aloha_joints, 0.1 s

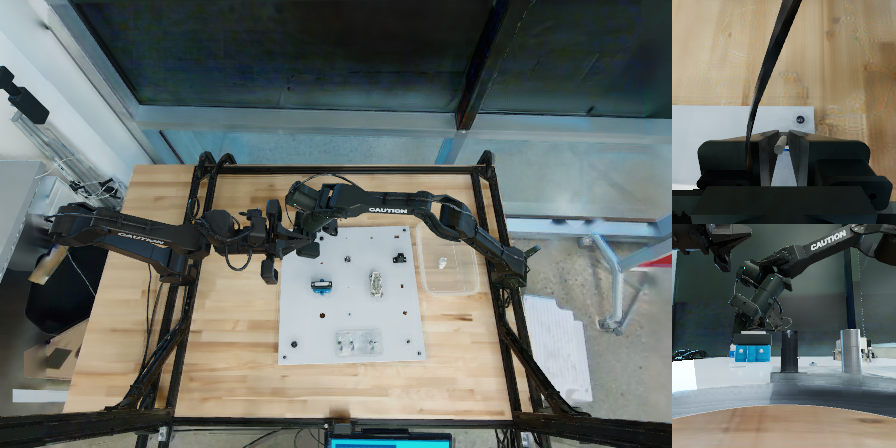R joints -13 139 122 -39 -8 167, 595 -107 77, 55 2 -83, 5 -100 1, 8. Camera 464 313 1027, 1 -43 -90, -100 -2 -1
[-0.219, 2.432, 2.126, -0.688, -0.141, 2.909, 0.10]

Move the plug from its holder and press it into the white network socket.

[-0.219, 2.436, 2.136, -0.698, -0.141, 2.909, 0.00]
